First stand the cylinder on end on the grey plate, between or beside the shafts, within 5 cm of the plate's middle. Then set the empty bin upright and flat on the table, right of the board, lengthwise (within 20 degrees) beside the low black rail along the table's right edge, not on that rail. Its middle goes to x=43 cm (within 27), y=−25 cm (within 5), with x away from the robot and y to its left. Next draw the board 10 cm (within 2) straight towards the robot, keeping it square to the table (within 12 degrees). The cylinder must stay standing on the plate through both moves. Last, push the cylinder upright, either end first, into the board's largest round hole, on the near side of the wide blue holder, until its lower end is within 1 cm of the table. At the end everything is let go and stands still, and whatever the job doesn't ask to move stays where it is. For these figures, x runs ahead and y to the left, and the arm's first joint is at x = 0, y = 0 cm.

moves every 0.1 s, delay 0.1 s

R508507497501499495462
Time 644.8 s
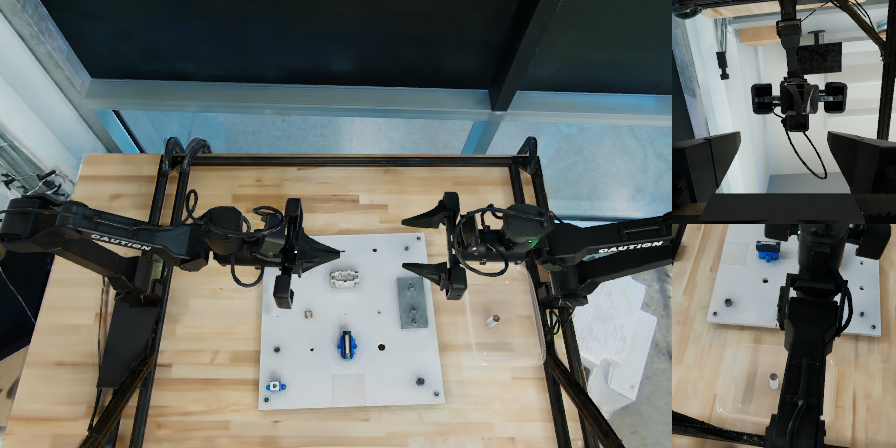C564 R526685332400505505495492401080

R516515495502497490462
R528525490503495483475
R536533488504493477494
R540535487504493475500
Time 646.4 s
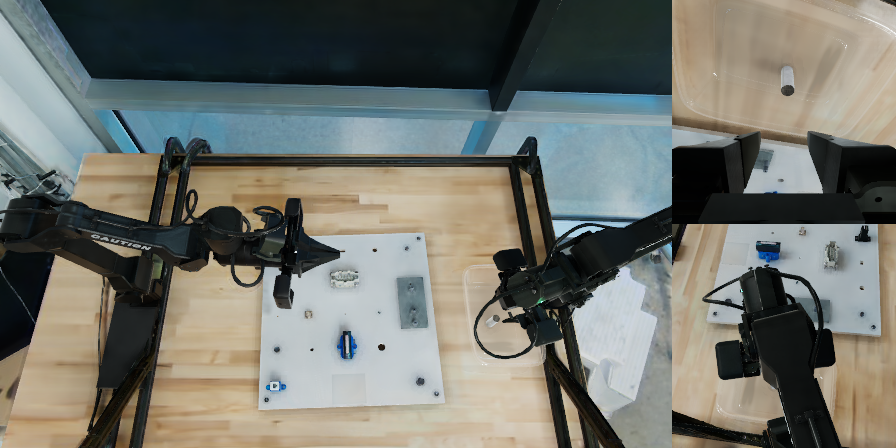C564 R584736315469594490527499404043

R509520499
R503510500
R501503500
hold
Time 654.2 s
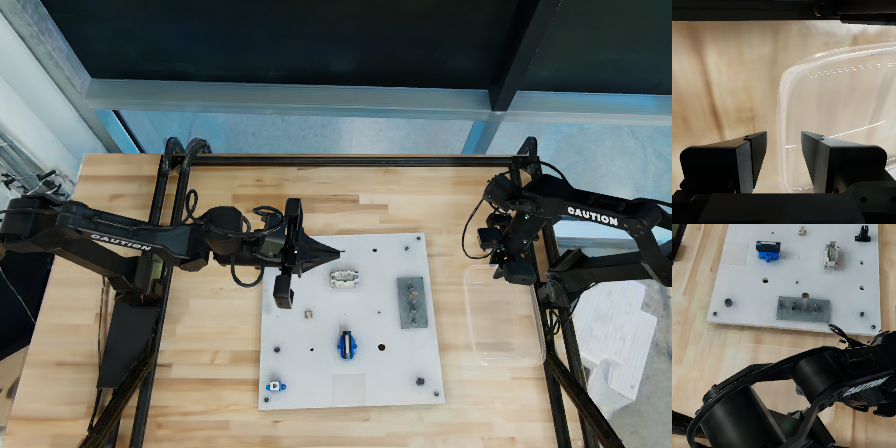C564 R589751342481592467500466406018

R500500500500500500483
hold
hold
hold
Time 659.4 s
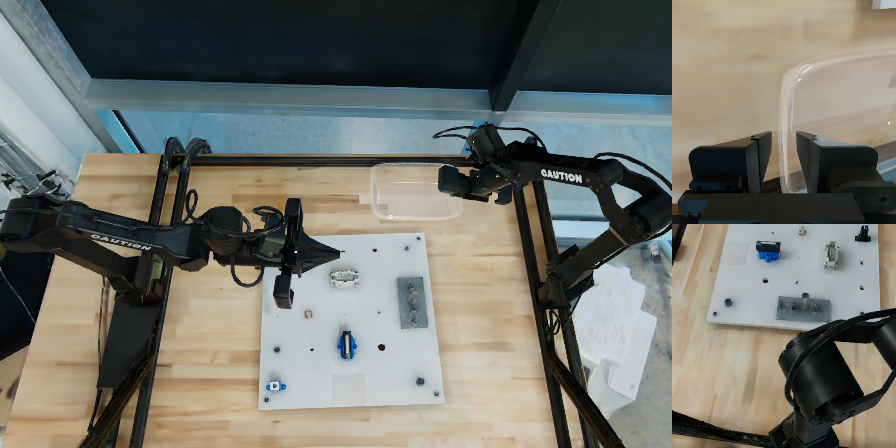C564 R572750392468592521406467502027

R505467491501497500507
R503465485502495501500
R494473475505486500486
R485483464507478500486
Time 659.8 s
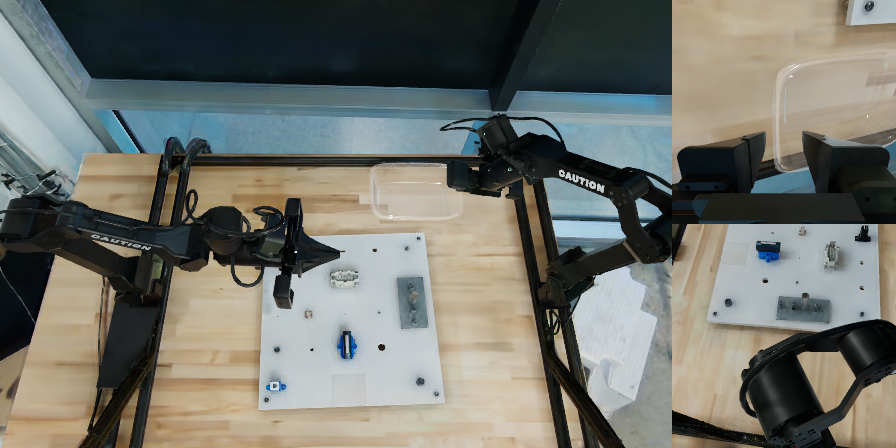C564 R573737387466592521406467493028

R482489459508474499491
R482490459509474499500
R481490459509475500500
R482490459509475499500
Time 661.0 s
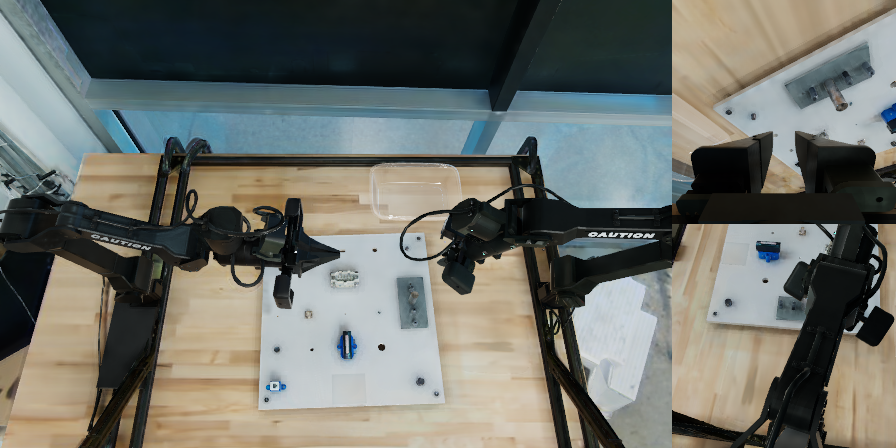C564 R552728336452587506467488407020

R485508444509475499500
R486510446509475499500
R488519459506481500500
R489526471504488500500
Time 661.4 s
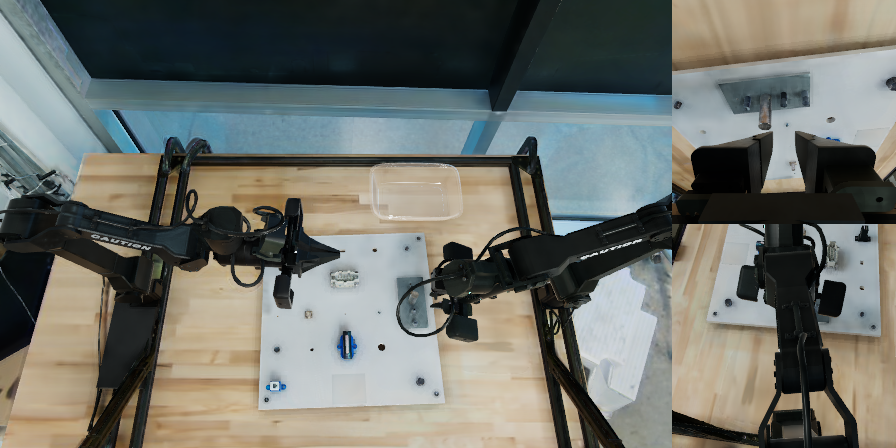C564 R546733315452588499500499400020

R492526486502496500500
R495521494
R498511499
R500503500
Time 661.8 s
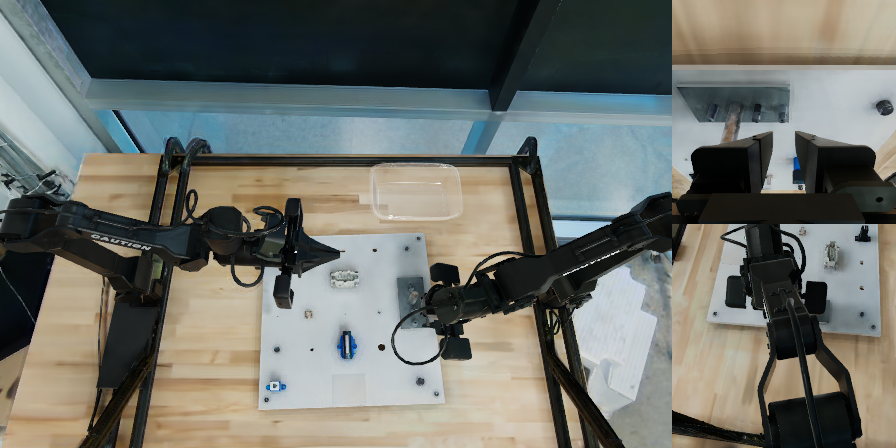C564 R544741312451587499503501400020

hold
hold
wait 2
R498506499
R495512499
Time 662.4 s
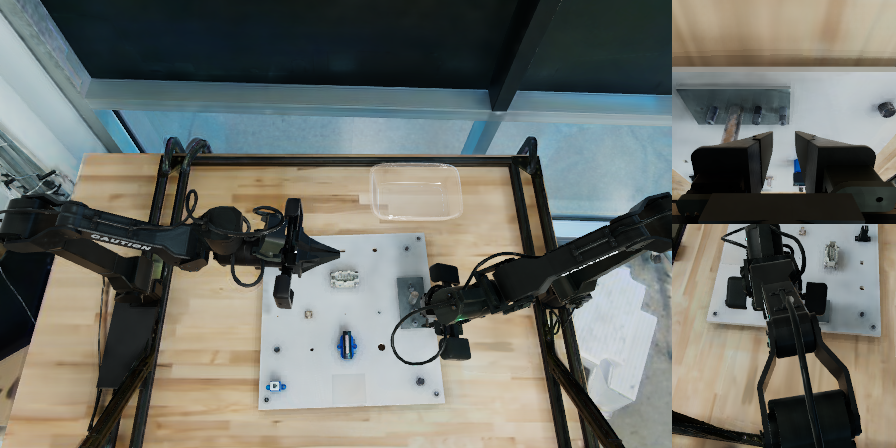C564 R544742312451587499503501400020

R495519501
R494520501
R494516500
R496512500
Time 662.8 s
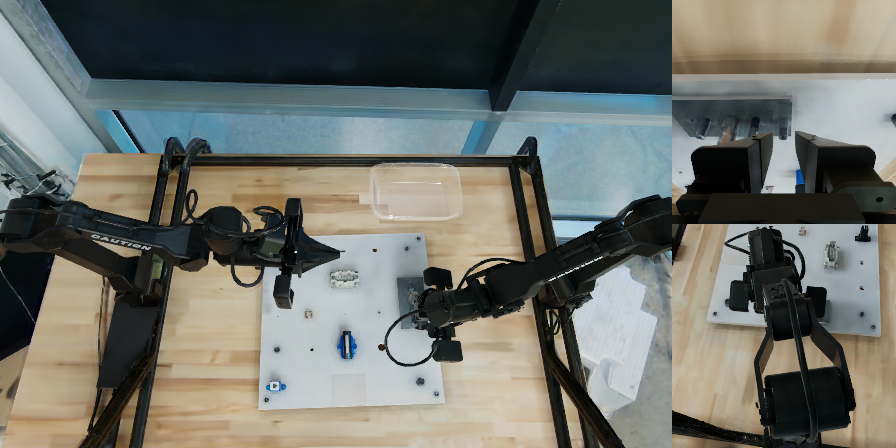C564 R541748312451587500502501400020

R499507500500499500481
R500502500500499500481
R501501500500500499491
R500500499500500499492
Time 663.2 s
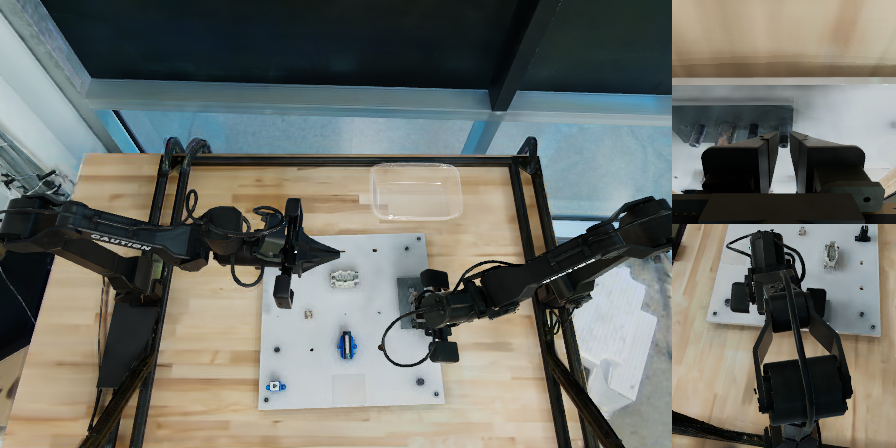C564 R541750312451587500503501400009

R500500500500500500492
hold
hold
hold
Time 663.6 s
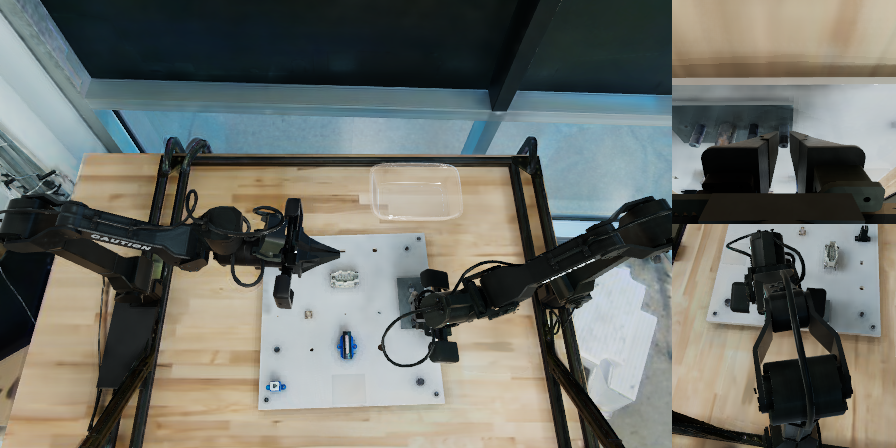C564 R541750312451587500503501400009

hold
R504501500
R508501500
R515501500
R520501500
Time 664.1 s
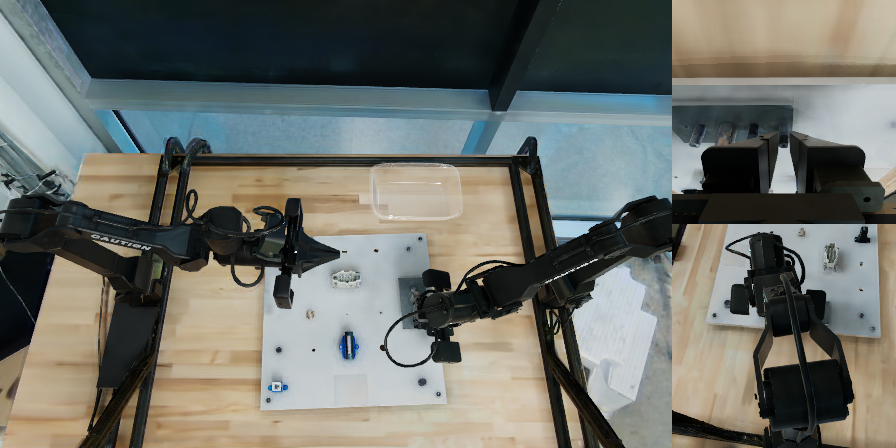C564 R543750312451587499503501400009

R523501500
R525501500
R526501501
R525501501
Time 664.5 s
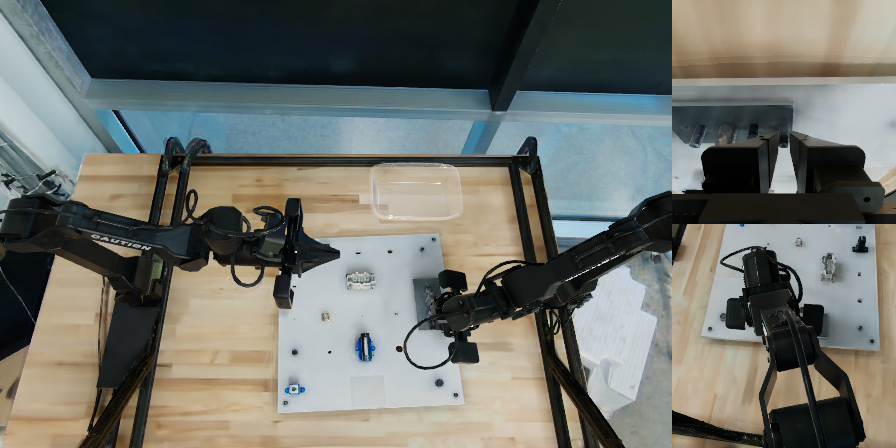C564 R553750312451587499503501400009

R524501500
R523501500
R521501501
R518501501
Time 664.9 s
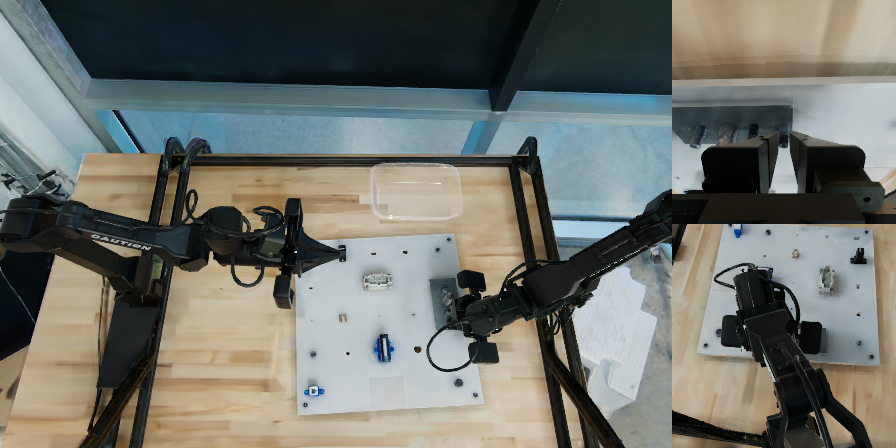C564 R562750312451587499503501400009

R513500500
R510500500
R506501501
R502500500
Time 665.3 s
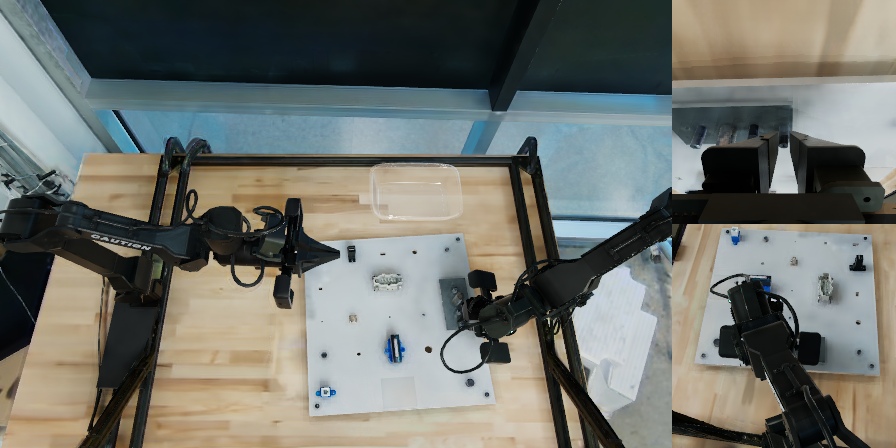C564 R566750312451587499503501400009

hold
hold
R501501500500500499514
R500500501500500499512
R500500500500500500509
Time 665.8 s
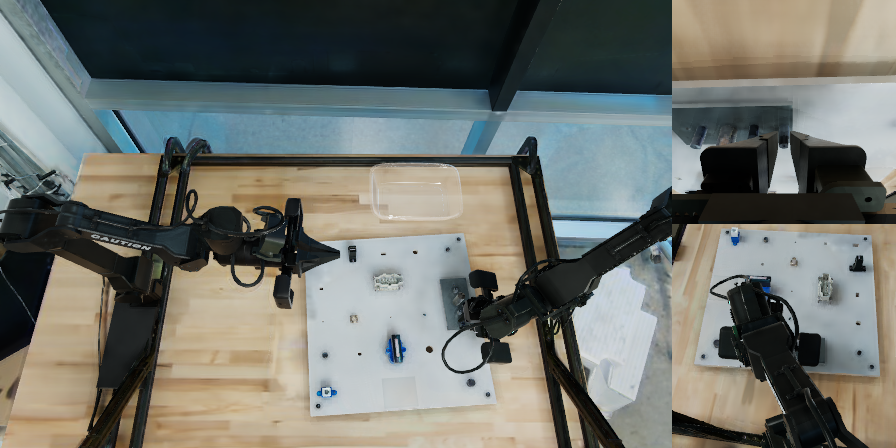C564 R566750312452588499503501400020

hold
R503489500
R507479500
R509466505
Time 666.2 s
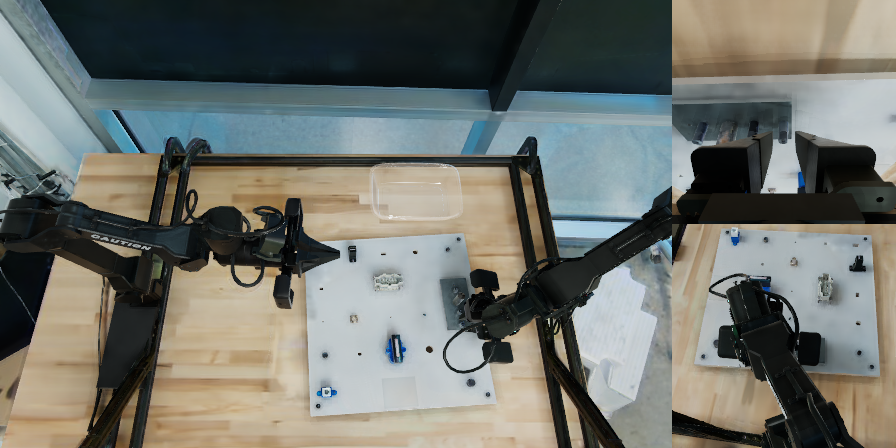C564 R568746312452588499503501400020

R510460509500499500500
R504471522500495500516
R498486532500490499516
R496495528500491500510
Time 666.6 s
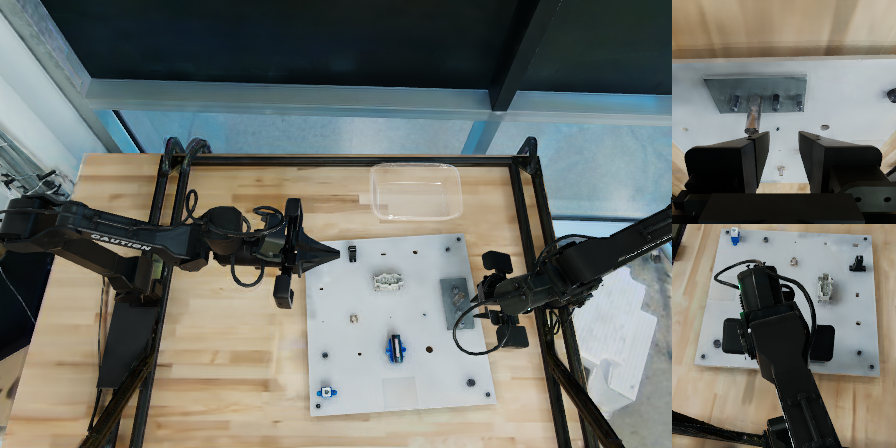C564 R569735320452588496509501400034

R497497519500494500500
R498499509
R499499504
hold
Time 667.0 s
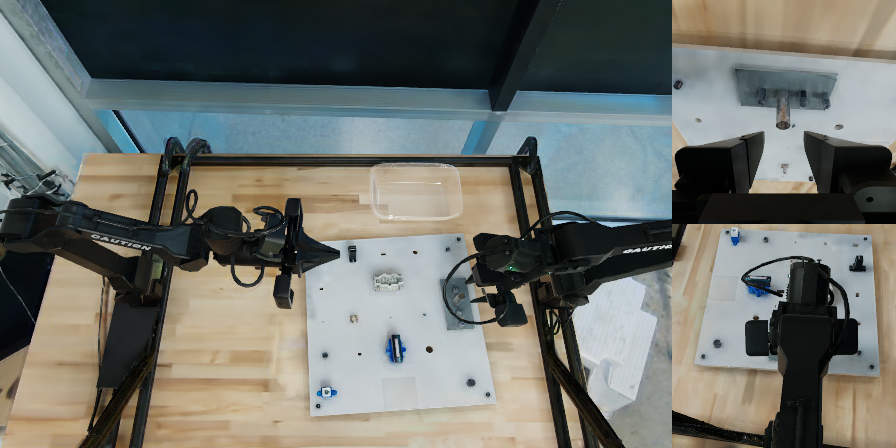C564 R568734325452588493515500401036

hold
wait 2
R497507500500500500494
R495513499500500500494
R494519499
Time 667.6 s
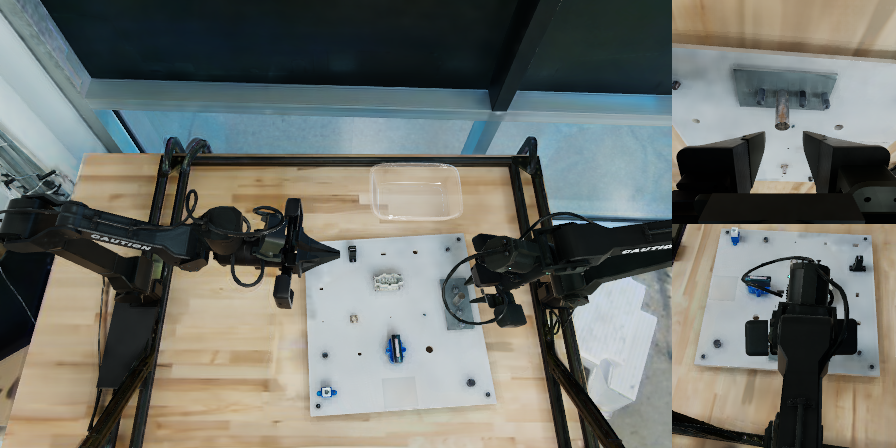C564 R567736325452588493515500401031

R493520500
R495517500
R497513499
R499507500500500500470
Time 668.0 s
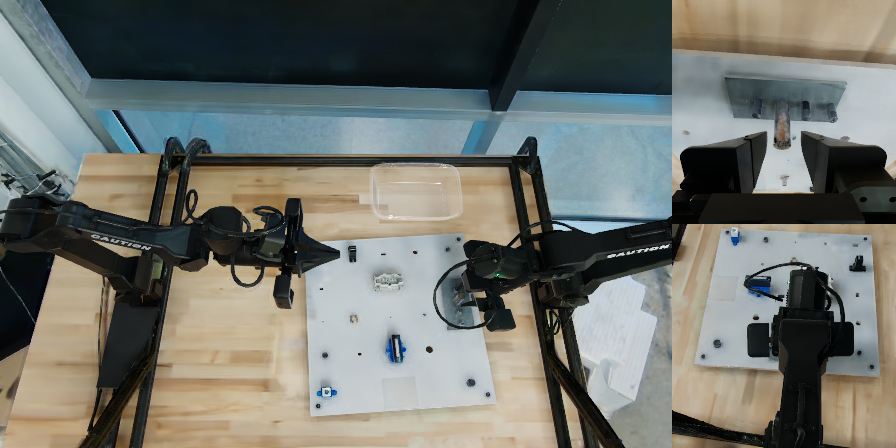C564 R565743324452588493515500401030

R499503500500500500470
R500501499500500500483
R500500500500500500485
R501501500500500500486
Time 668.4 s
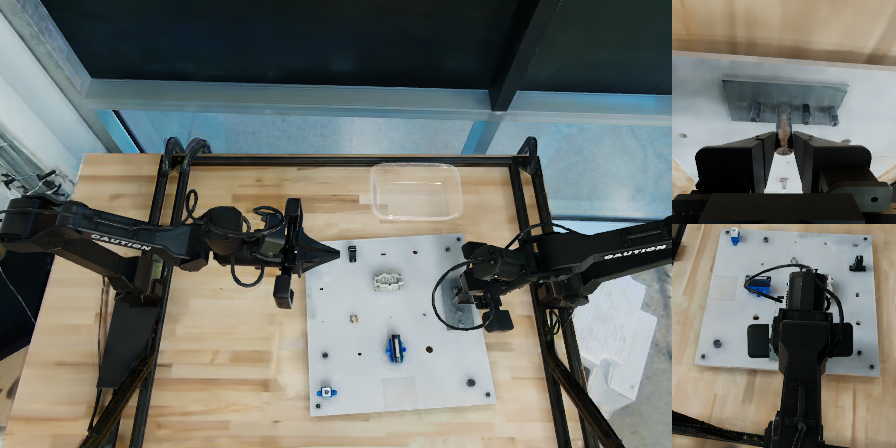C564 R565743324452587493515500401015

R500500500500500500486
hold
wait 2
R500492500
R498482500
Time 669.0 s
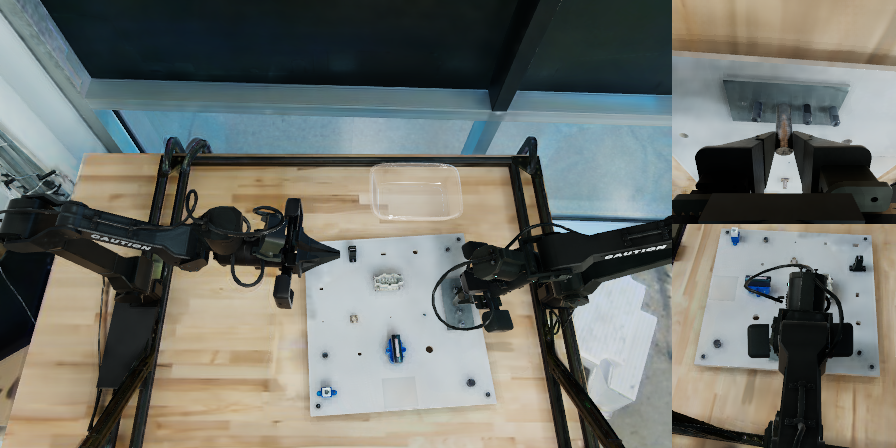C564 R565743324452588493514501401015

R490476489501500497490
R483476477502500495490
R476488464504501492490
R471499457504501491490
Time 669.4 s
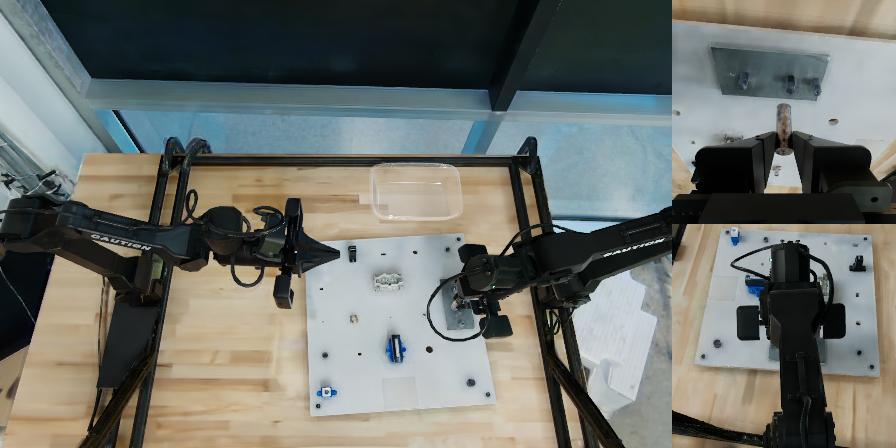C564 R559735316459591496515502401015

R473505459504500491490
R476505465504501492490
R483510474503500494490
R487516482501500496490
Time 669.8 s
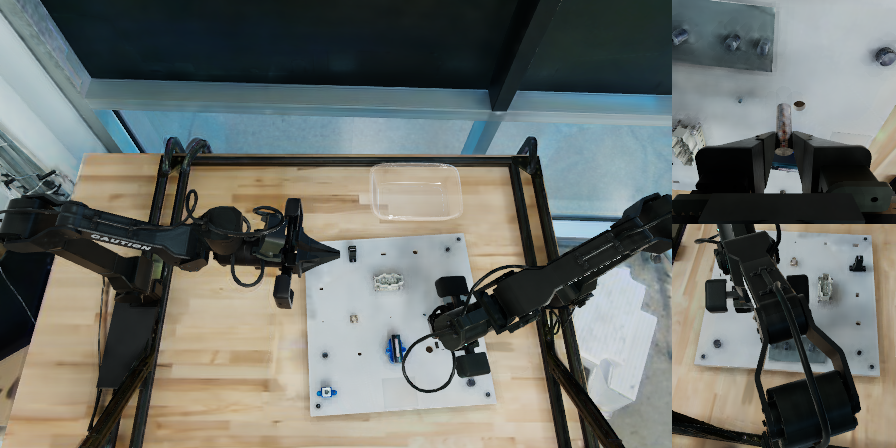C564 R550738301470595501515506401015

R492516491
R495514495
R498508498
R499502499
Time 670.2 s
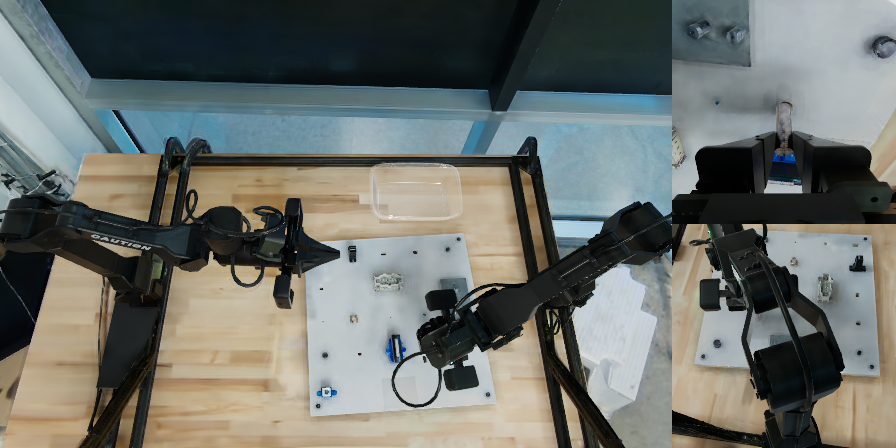C564 R548744299472596501515506401015

hold
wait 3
R499502500
R499504500
R501506500
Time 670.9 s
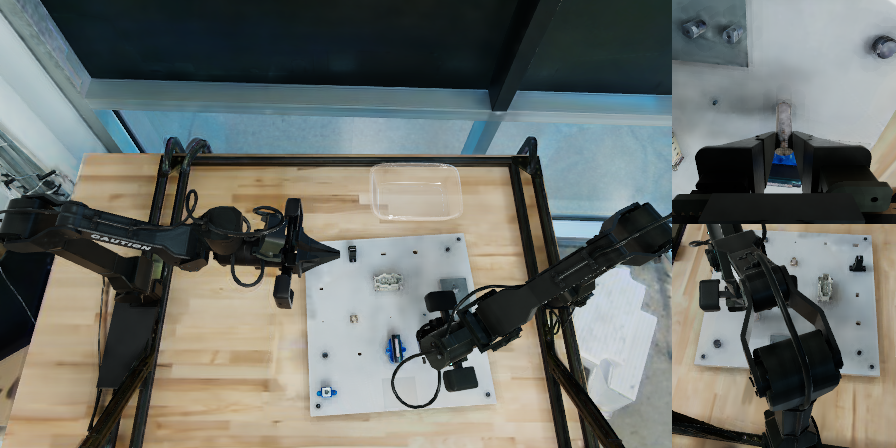C564 R548745299471596501516506401015

R500504500
R499503500
R499503500
R499503499
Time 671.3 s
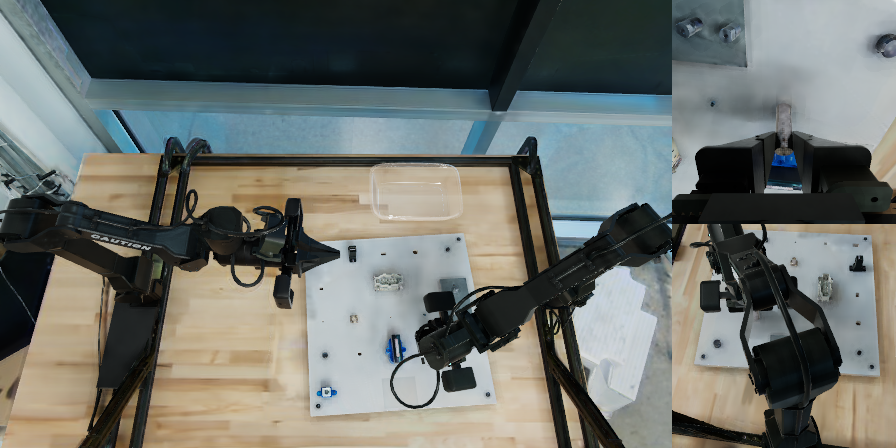C564 R547746299471596501515506401015

R498502499
R498501499
R497500499
R499501499498500506490
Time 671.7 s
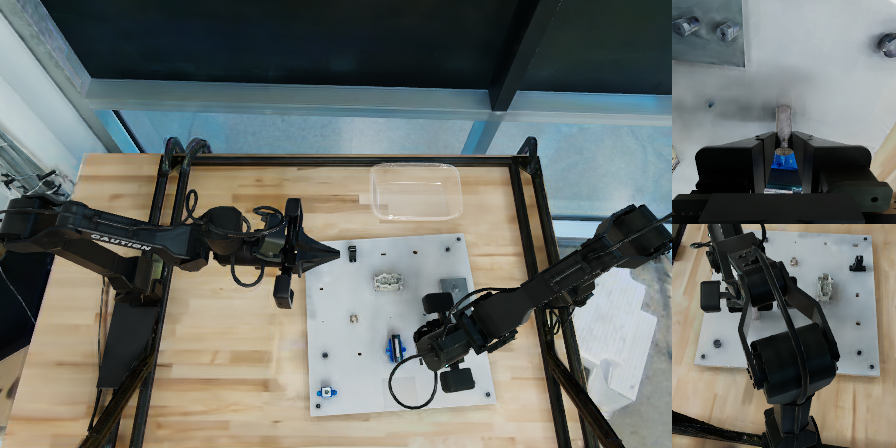C564 R547747299472596501515506401015

R501500500496500512490
R503501501495500513490
R503502501495500512490
R502500500496500509490
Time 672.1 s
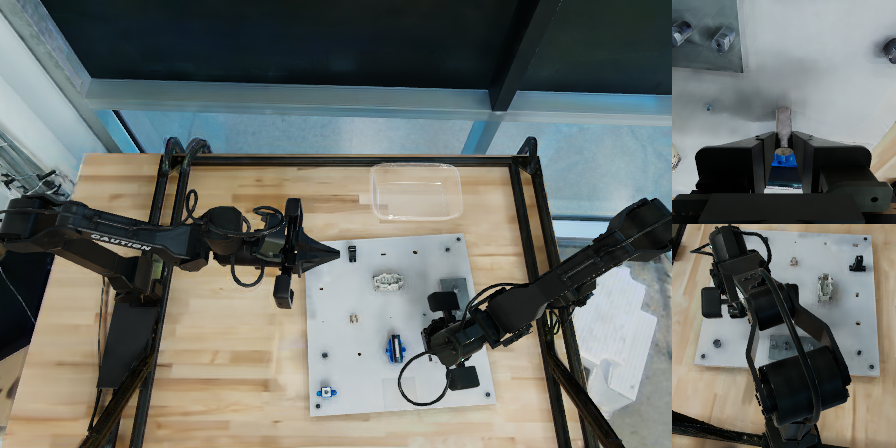C564 R548747299457590496515502401016

R501502500498500505490
R501504500
R501505500499500502490
R500505500
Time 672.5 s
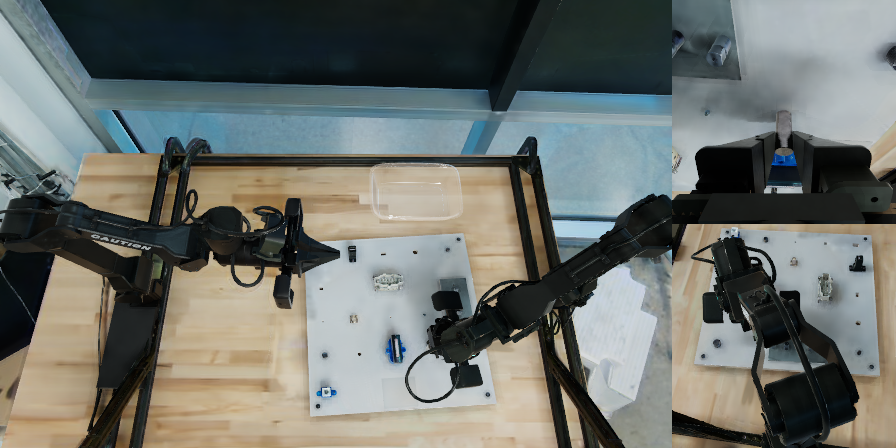C564 R548748299453588494515501401016

R500506500
R500506500
R500504500
R500504500
